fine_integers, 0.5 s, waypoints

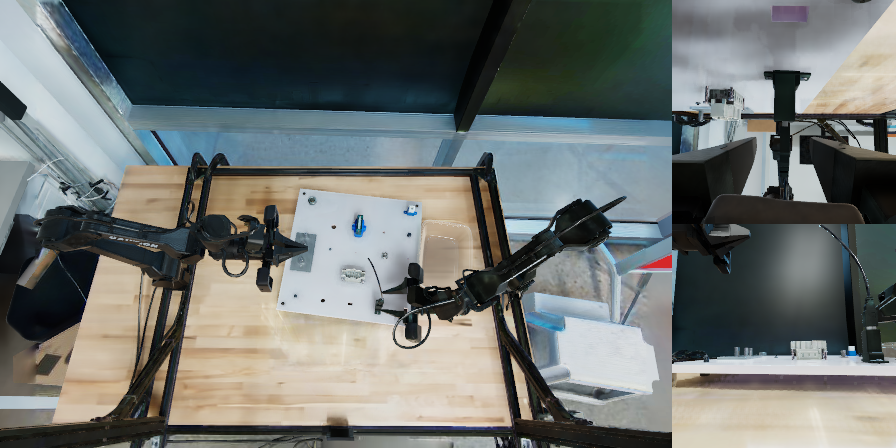R 340 69 91, 89 -13 -43, 14 99 -1, 42. Camera 472 295 1032, 0 -43 -90, -100 1 0
34049,6856,9078,1281,20172,-1010,4159

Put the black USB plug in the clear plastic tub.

35036,6755,8702,1326,20084,-1019,2407
